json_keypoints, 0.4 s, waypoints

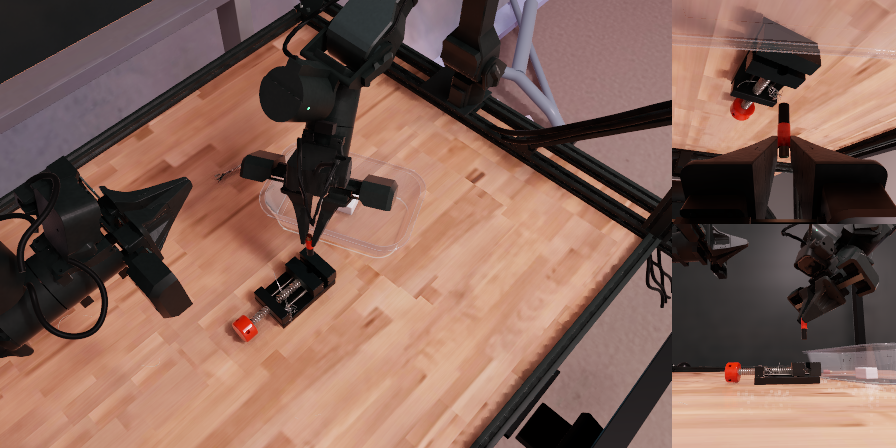R 420 53 109, 57 31 -76, -47 88 0, 9. Camera 684 355 735, -40 -39 -83, -70 72 0
{"arm": {"points": [350.7, 16.7, 199.6, 426.7, 40.5, 108.6, 412.8, 66.3, 108.5]}}

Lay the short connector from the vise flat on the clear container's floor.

{"arm": {"points": [348.7, 2.1, 226.7, 393.3, 14.0, 115.5, 384.4, 31.9, 115.7]}}
